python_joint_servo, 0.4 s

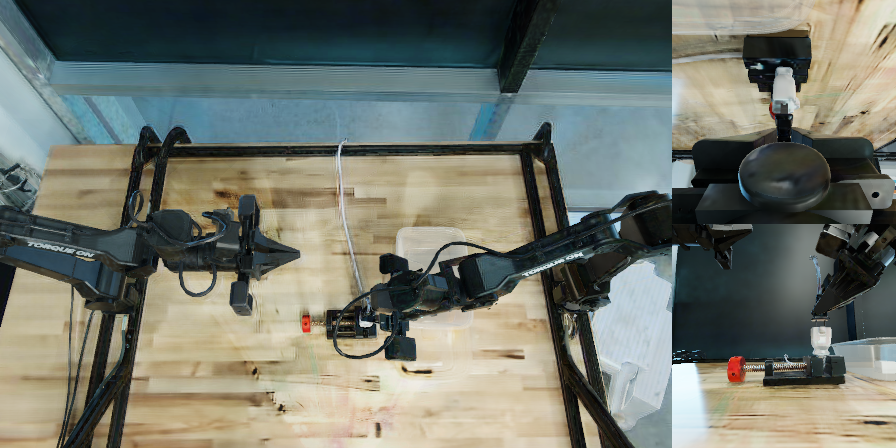R joints 10 93 50 -3 7 6, 416 56 104, 70 1 -72, -2 100 -1, 12. Camera 469 297 1031, 1 -42 -91, -100 0 -1
arm.servo_j([0.181, 1.624, 0.875, -0.053, 0.117, 0.106])
arm.gripper.move(0.012)

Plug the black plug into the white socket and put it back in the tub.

arm.servo_j([0.179, 1.644, 0.851, -0.008, 0.113, 0.104])
arm.gripper.move(0.000)
